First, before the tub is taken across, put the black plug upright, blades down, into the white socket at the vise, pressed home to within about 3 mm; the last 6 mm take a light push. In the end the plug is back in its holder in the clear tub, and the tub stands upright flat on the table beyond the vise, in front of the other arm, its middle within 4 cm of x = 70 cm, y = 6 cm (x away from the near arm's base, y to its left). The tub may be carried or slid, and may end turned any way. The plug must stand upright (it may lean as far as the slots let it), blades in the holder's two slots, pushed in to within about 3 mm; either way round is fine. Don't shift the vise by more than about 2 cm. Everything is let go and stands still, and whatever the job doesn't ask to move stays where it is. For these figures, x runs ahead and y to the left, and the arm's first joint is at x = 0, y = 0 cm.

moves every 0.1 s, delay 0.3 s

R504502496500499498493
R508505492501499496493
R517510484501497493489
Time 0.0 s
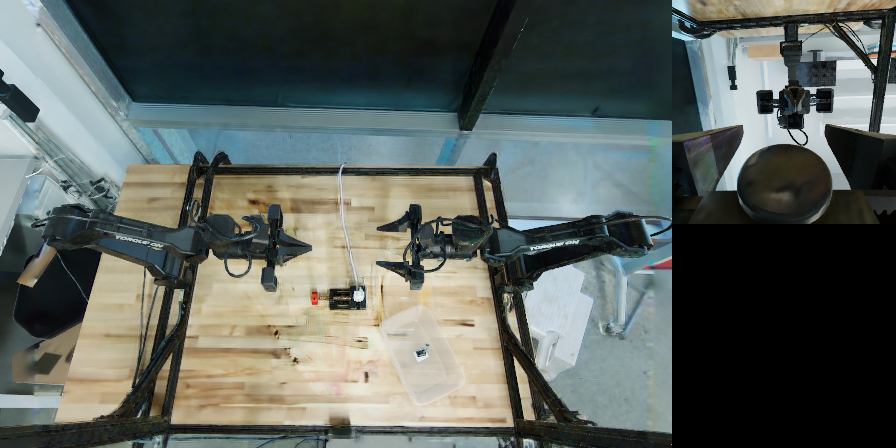C565 R520697330401511507492496400080

R523514479501497490493
R517511484501497492500
R517511484501497492492
R521512480501497491493
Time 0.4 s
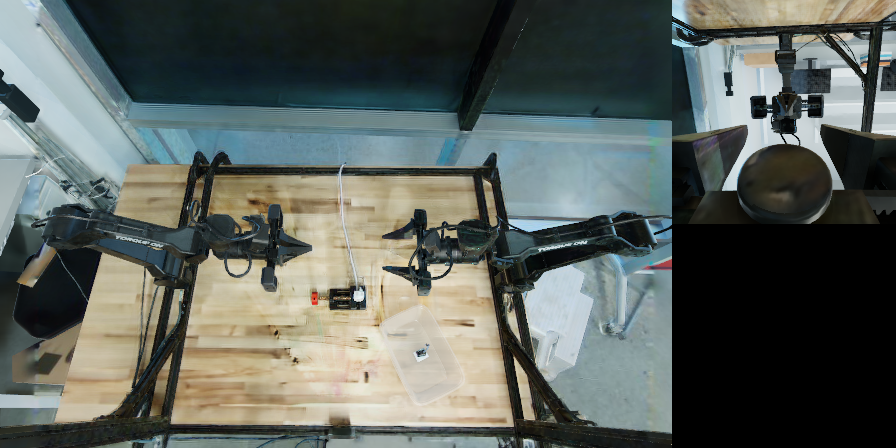C565 R524700325402517504496498400070

R525516475502496489495
R515509486501498493500
R515509486501498493493
R521512481501497491493
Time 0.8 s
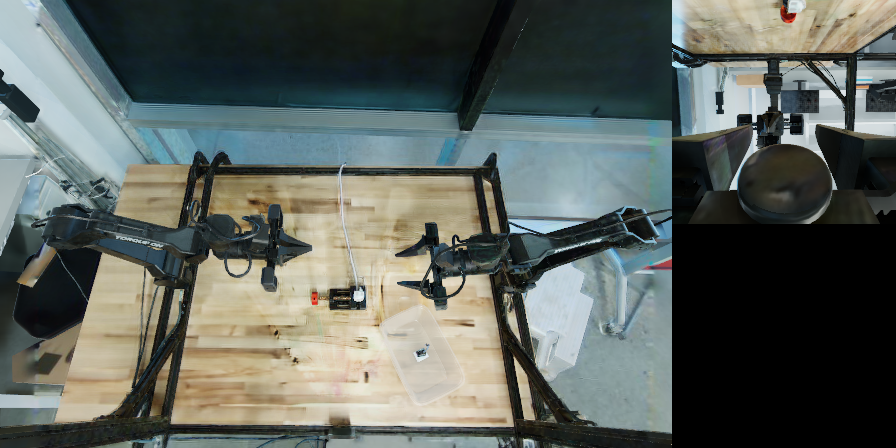C565 R533705316405530500500500400062

R526515476502496489500
R515509486501498493500
R515509486501498493493
R520512481501497491493
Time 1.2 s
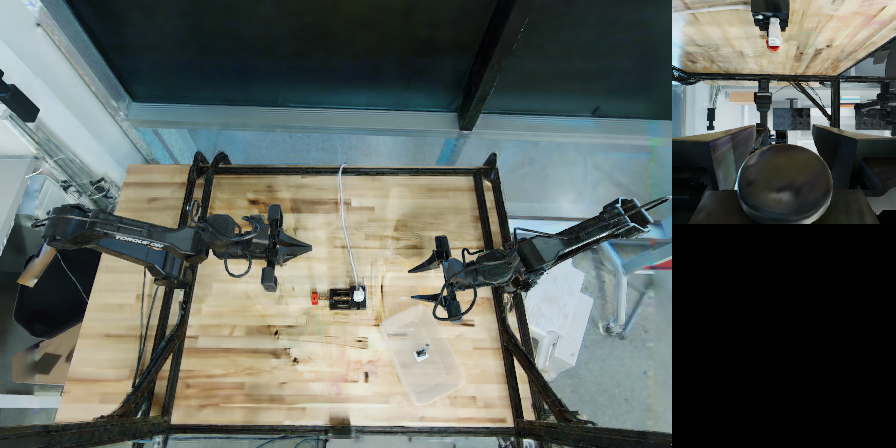C565 R541709309409541496505501400055

R526516476502496489500
R515509486501498493500
R515510486501497493493
R520512481502497491493
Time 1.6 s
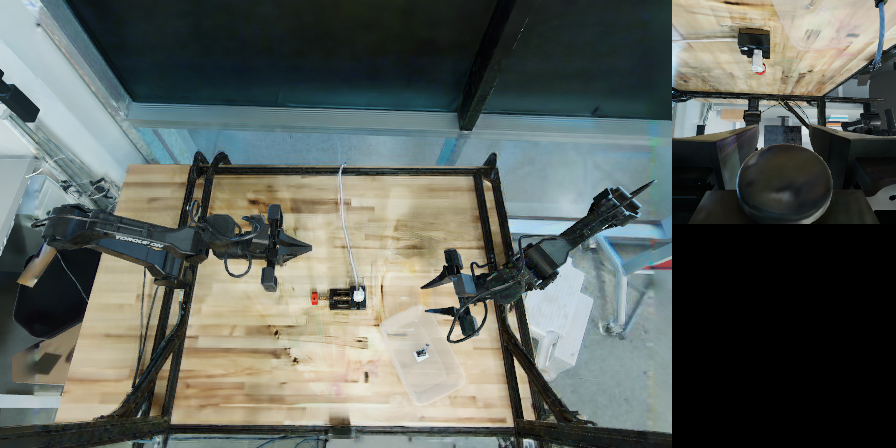C565 R549714301414551493510502400049

R526515476502496489500
R516508486501498493500
R514511486501498493500
R518515480501497491500
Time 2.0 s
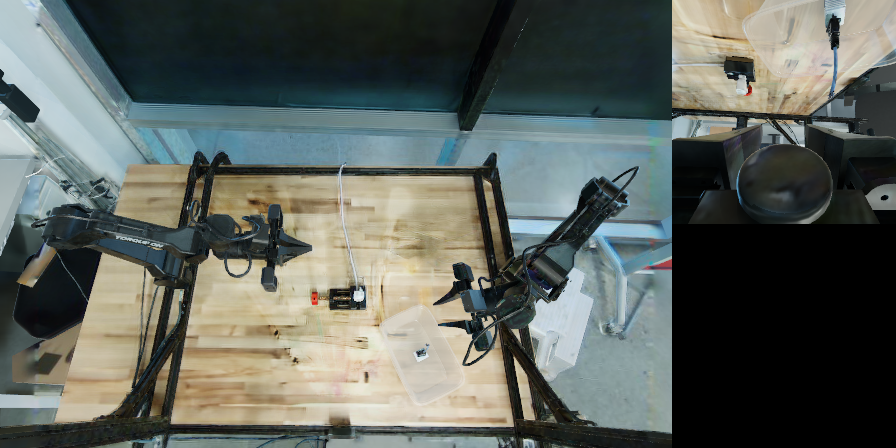C565 R557718294422561490515503401042

R519516480501497491500
R511519483501497493495
R505525484501497493495
R497529489501499495495
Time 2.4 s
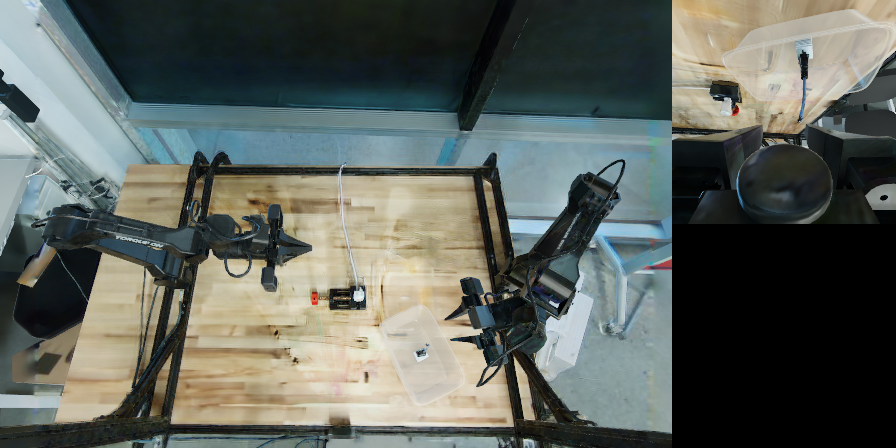C565 R564723287429570488518502402042

R491525494
R489521497
R494512498
R495510499
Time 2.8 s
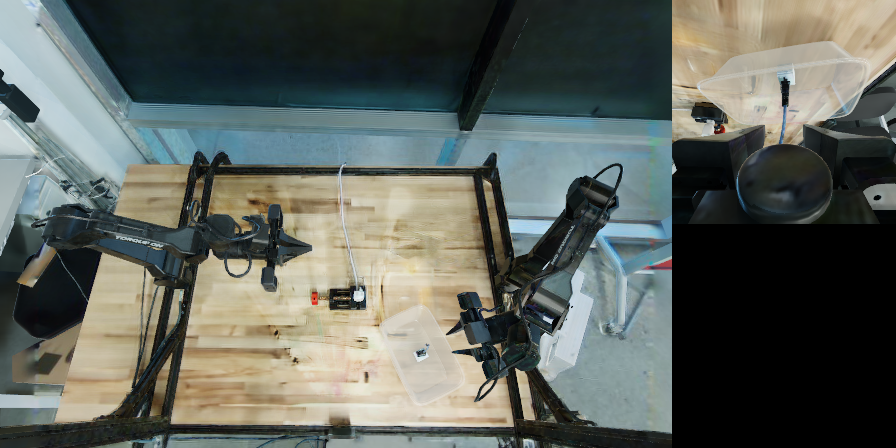C565 R565732281435575487521501402037

R495510500
R495511500
R496509499
R496507500
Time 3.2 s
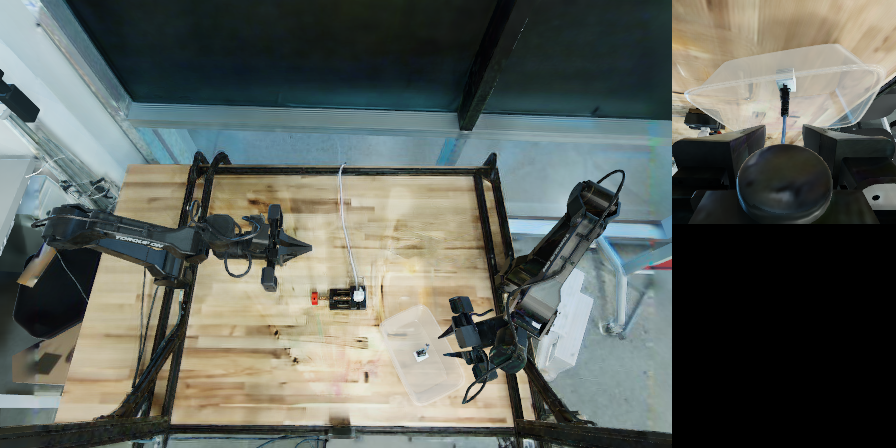C565 R562738280435575487521501402036

R497506500
R498506500
R498506500
R497506500
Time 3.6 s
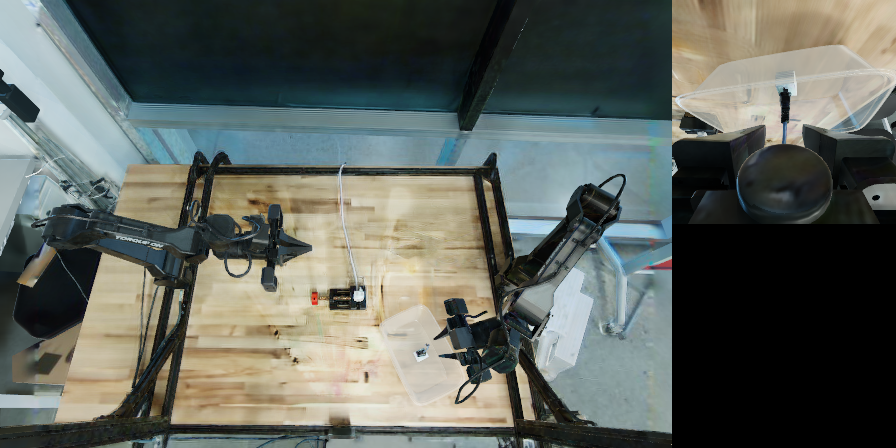C565 R560741280435575487521501402036

R498505501
R499503501
hold
hold
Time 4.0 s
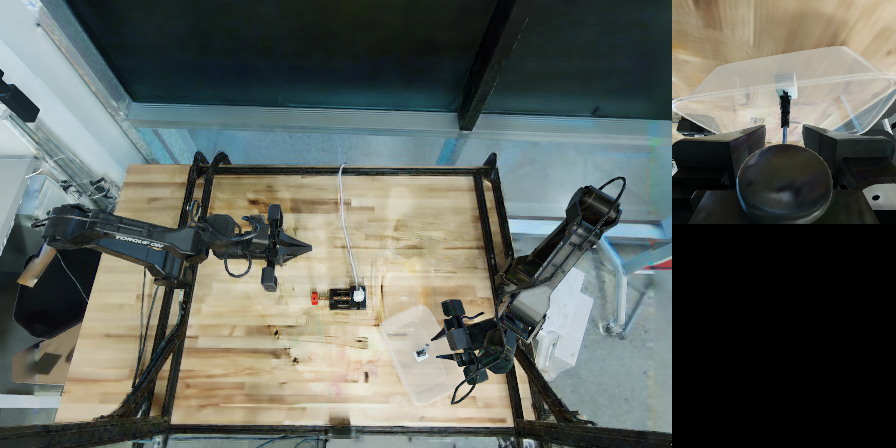C565 R559743280435575487521501402036

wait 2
R499503499
R497506499
R493510498
R491512497
R494509498
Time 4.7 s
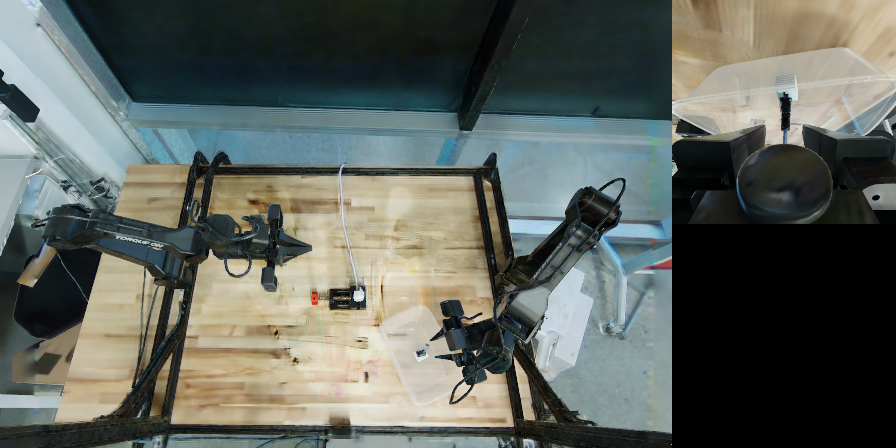C565 R559744280435575488521502402036

R494508499
R494508499
R494508498
R496507499
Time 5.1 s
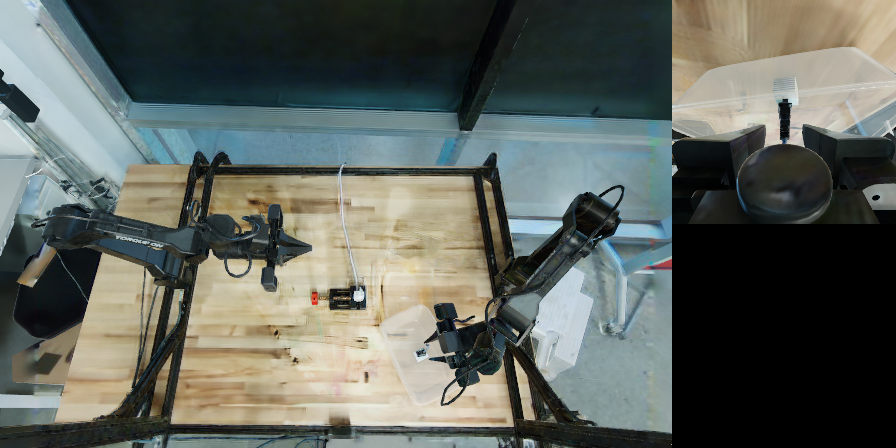C565 R556747279435575488521502402036

R497504500
R497504500
R497504499
R496504499
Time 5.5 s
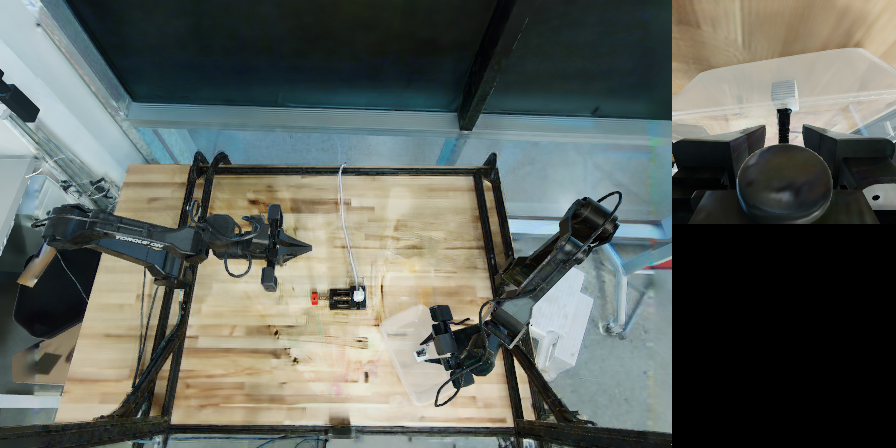C565 R554750278435575487521502402036

R497504499
R498503499
R498502500
R499501500500500500464
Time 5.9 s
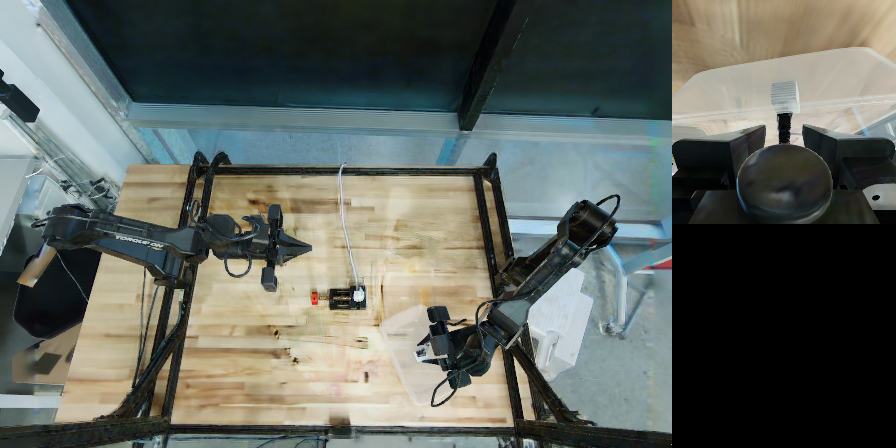C565 R552752278435575488521502402036

R500501500500500500464
R500500500500500500476
R500500501500500500488
R500500500500500500488
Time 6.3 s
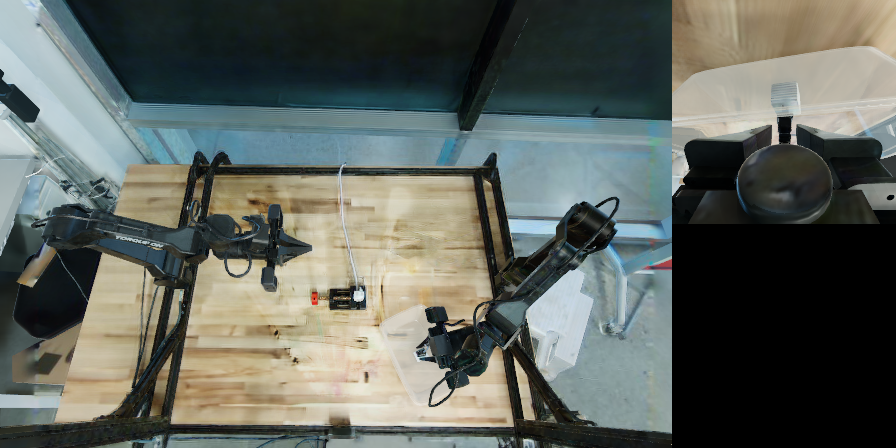C565 R552752278436575488521502402018

R500500500500500500488
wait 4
R500497500
R500494500
R499486501
R497480502
R493473506500501500490
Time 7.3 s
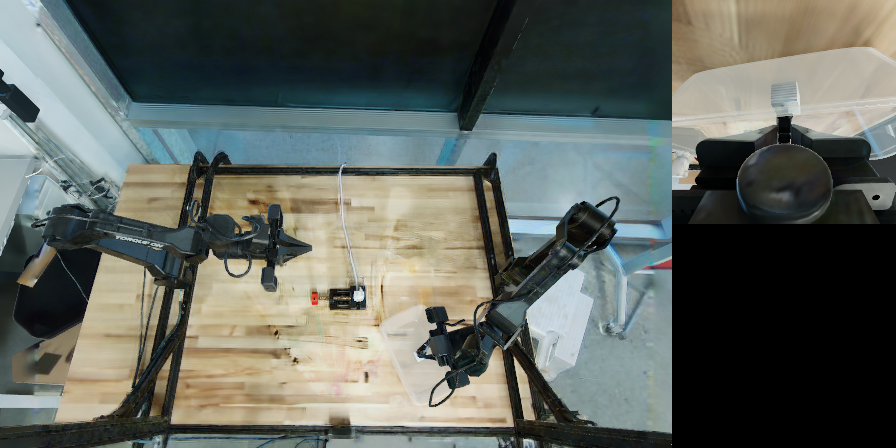C565 R552752278436576488521502402013

R490467508
R483468515500503500490
R478471519500503500490
R475481523500504500490
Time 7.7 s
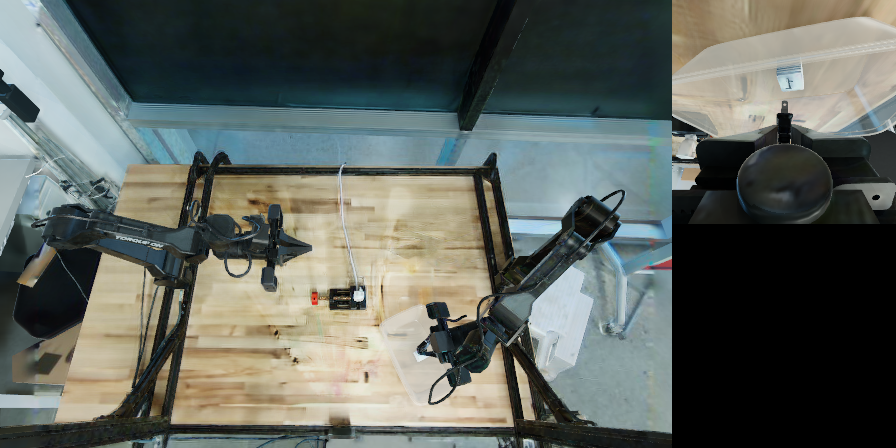C565 R550743279436576488520502402013

R474489524500504501490
R480496519500503500490
R478497518500503500490
R475499521500503500490
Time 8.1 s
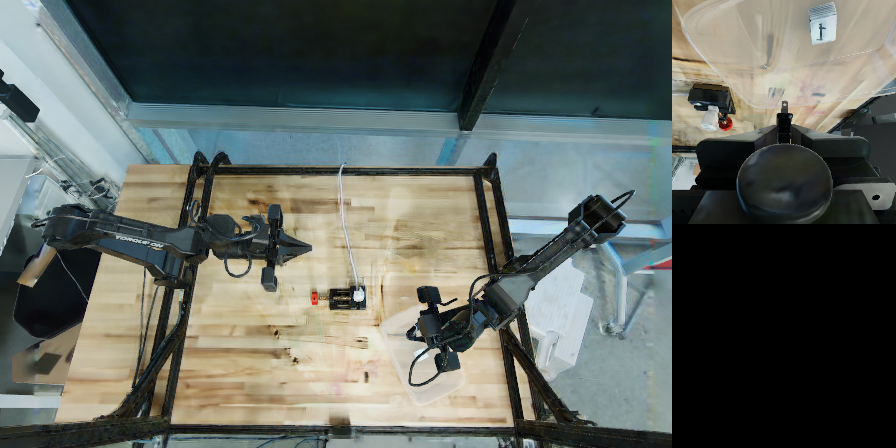C565 R541733287435576491516502401013

R476500522500503500490
R476500521500503500490
R475500522500504500490
R477499521500504501490
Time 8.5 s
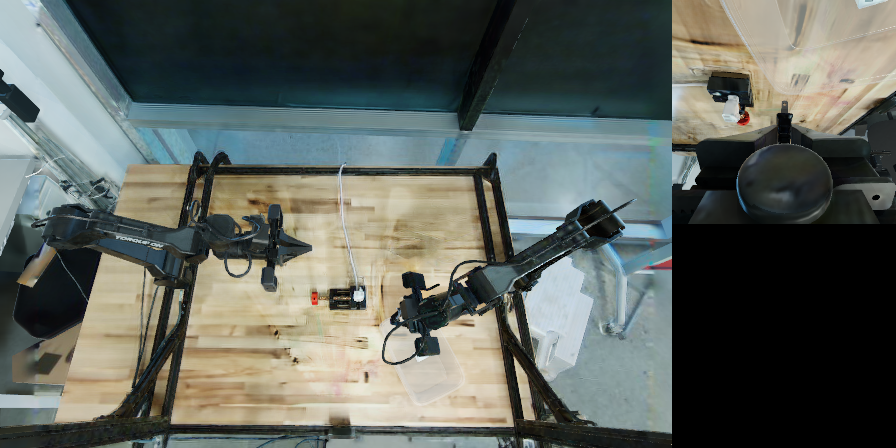C565 R532733296435576494511502401013

R479500518
R481501516500502500490
R483501515
R487501512500502500490
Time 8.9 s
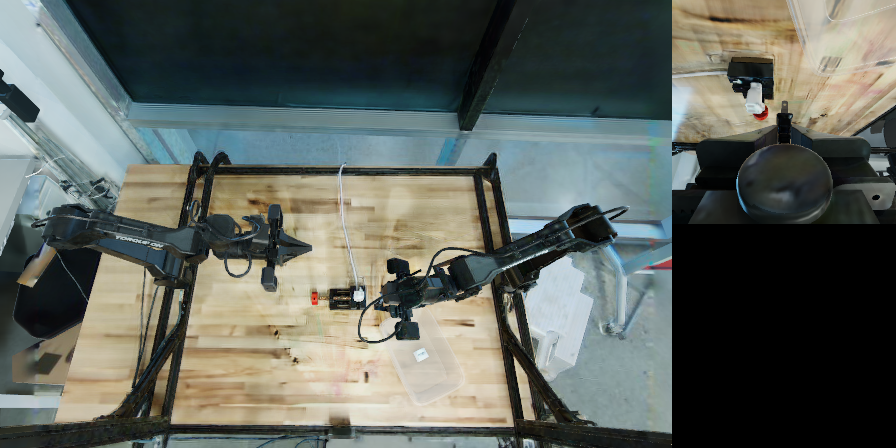C565 R523733304434575497506502400013

R493500506
R494501505
R494502505
R494502506501501500490
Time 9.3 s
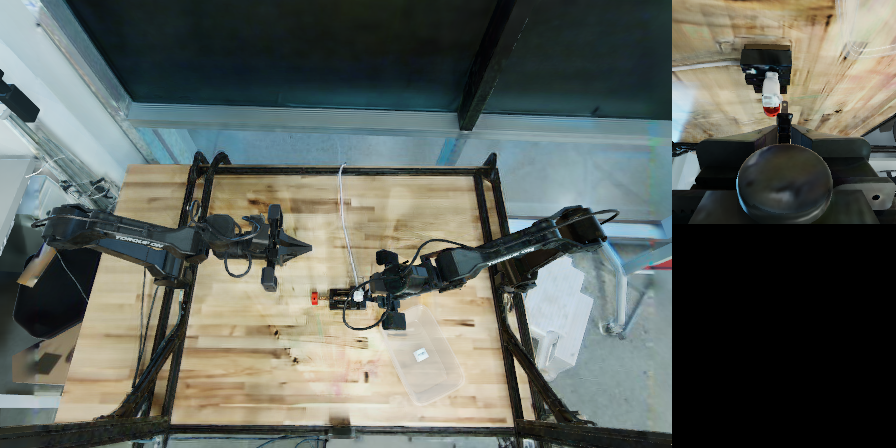C565 R517734309435576499503501400013

R494501505
R495500504
R495500504
R497500502
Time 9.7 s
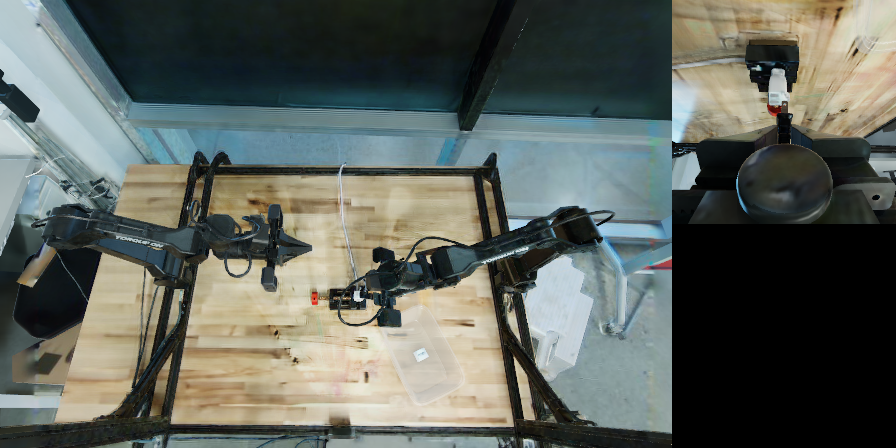C565 R514734311435576499503502400013

R497502502
R497502503500501500490
R498502502
hold
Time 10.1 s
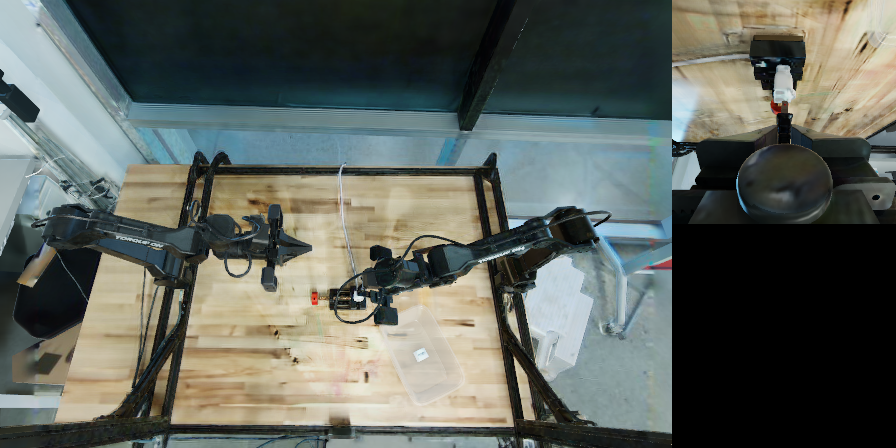C565 R513735313435576500502502400013

hold
hold
R500501500
R500502500
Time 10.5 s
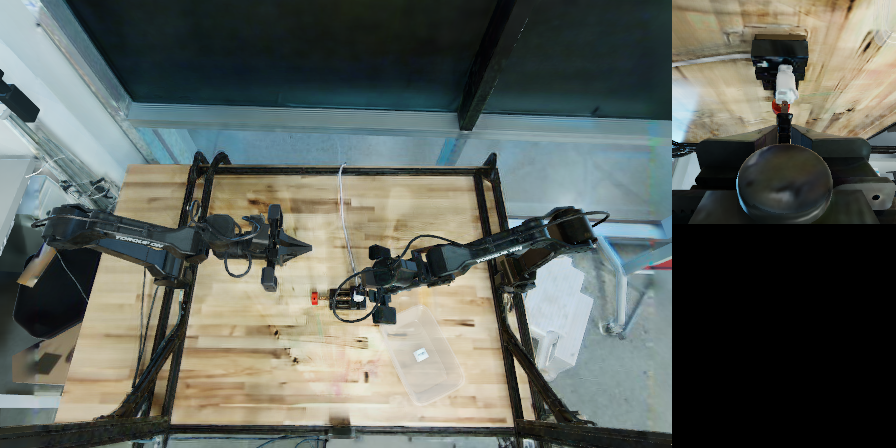C565 R512735313435576500502502400013

R499503500
R499505500
R500506500
R500506500
R500504500
R500502500
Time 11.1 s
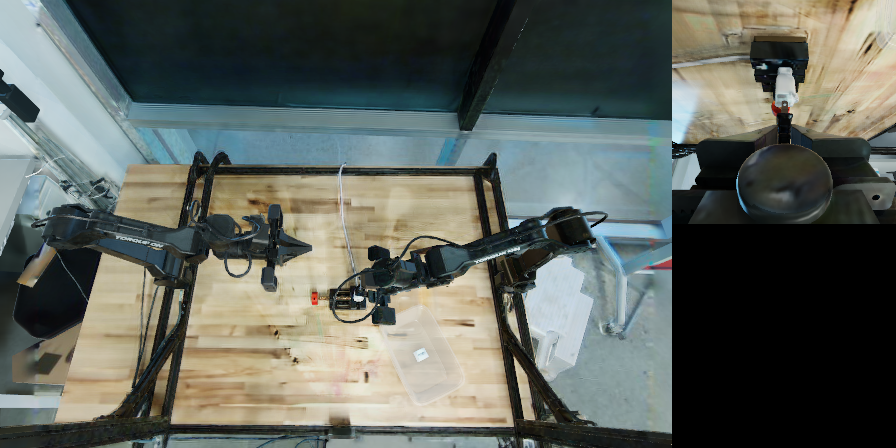C565 R512737313435576500502502400013

R500503500
R500503500
hold
hold
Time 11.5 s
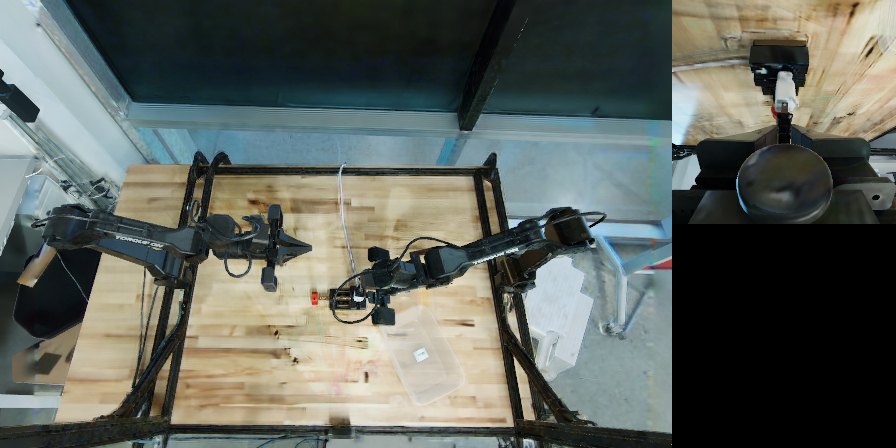C565 R512738313435576500502502400013

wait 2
R500501500
R500504500
R500506500
R500506500
R500506500
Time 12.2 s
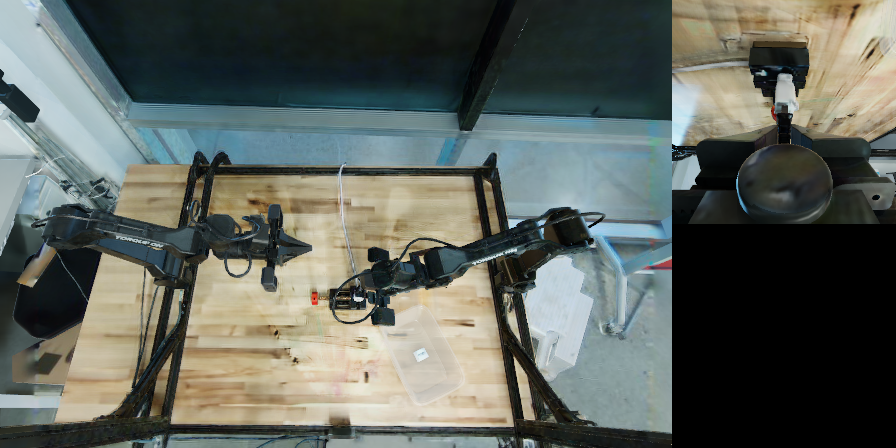C565 R512739313435576500502502400013

R501505500
R501503500
R500502500
R501501500
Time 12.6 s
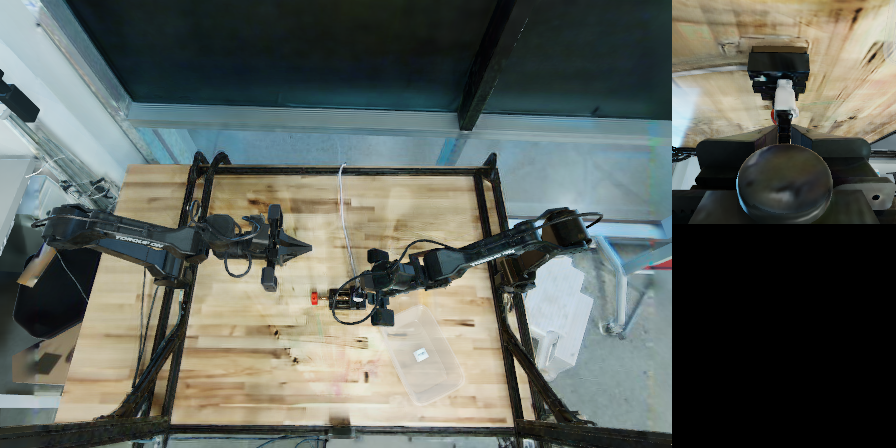C565 R512741313434575500502502400013

hold
R500499500
hold
R500499500499500500514
R500499500500500500509
R500500501500500500506
hold
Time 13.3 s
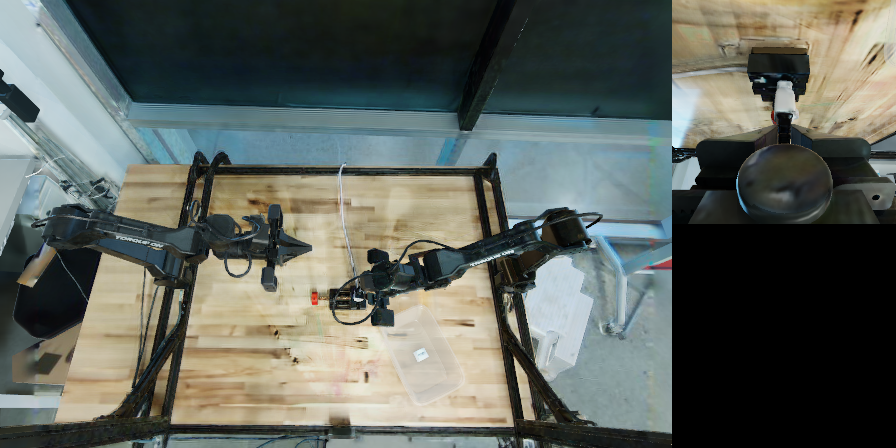C565 R512741313434575500502502400013

hold
hold
hold
hold
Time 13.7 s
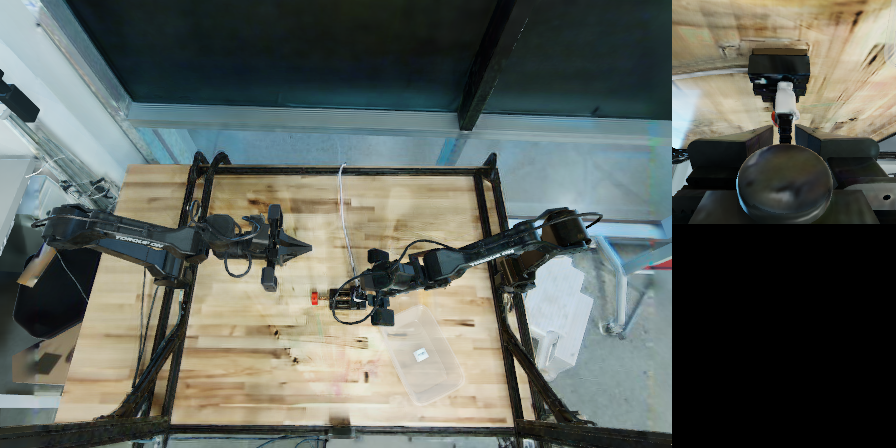C565 R512741313435576500502502400021

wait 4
R500500500500500500479
R500499499500500500479
R500500500500500500488
R500500500500500500488
R500500500500500500488
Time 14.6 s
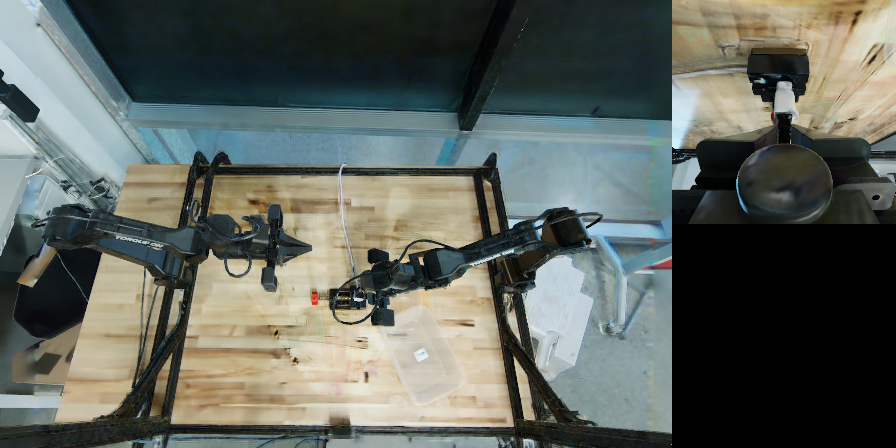C565 R512741313435576500502502400013

R500498500
R500497500
R500493500
R499489500
R499486500
R500487500
R500489500
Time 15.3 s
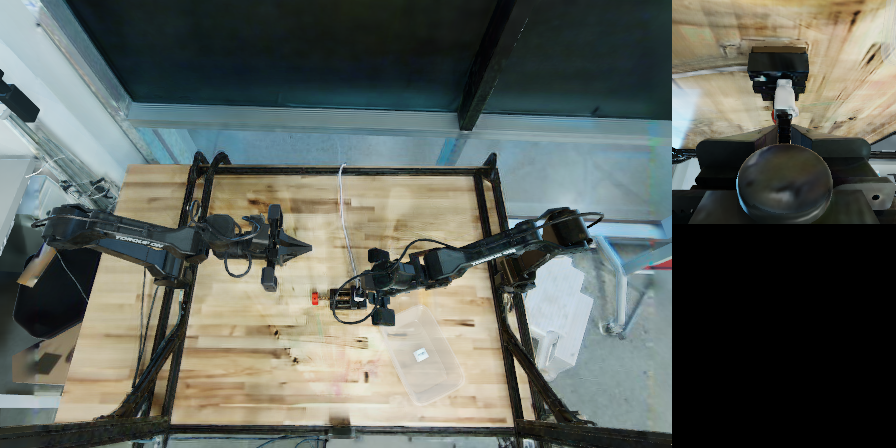C565 R512740313435576500502502400013

R500492500
R500496500
hold
hold
